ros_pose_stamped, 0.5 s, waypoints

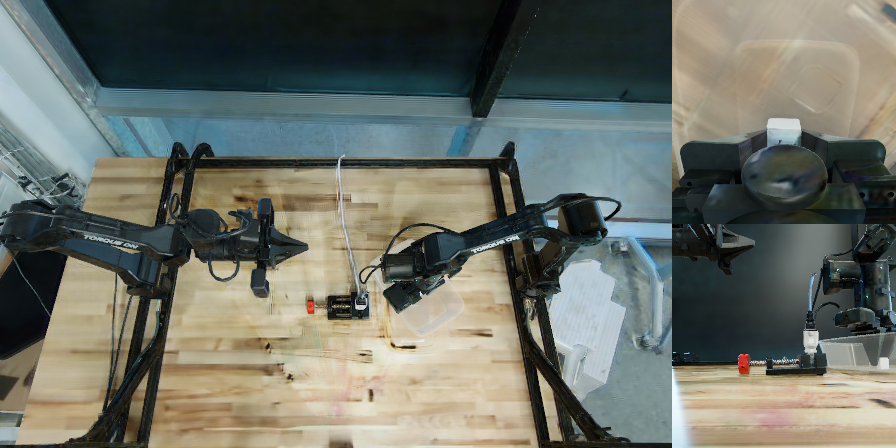R 278 13 26, 1 0 -100, 83 55 0, 28. Camera 484 327 1049, -1 -44 -90, -100 0 1
pose: {position: {x: 0.2775, y: 0.0133, z: 0.0263}, orientation: {x: 0.473, y: 0.881, z: 0.001, w: 0.002}}
gripper: {position: 0.0285}

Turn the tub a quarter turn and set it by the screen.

pose: {position: {x: 0.2724, y: 0.0131, z: 0.0441}, orientation: {x: 0.473, y: 0.881, z: 0.000, w: 0.000}}
gripper: {position: 0.0000}
